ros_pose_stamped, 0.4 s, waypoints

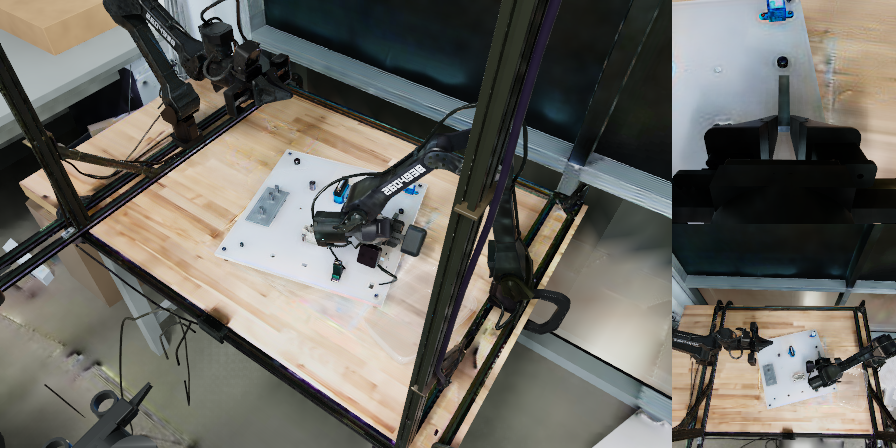R 286 -12 54, 10 -70 -71, -99 -14 0, 10. Camera -58 674 903, 39 -55 -74, -81 -58 0
pose: {position: {x: 0.2864, y: -0.0119, z: 0.0537}, orientation: {x: 0.698, y: -0.606, z: 0.290, w: 0.249}}
gripper: {position: 0.0099}

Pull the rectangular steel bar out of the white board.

pose: {position: {x: 0.2866, y: -0.0123, z: 0.0504}, orientation: {x: 0.695, y: -0.607, z: 0.294, w: 0.249}}
gripper: {position: 0.0000}
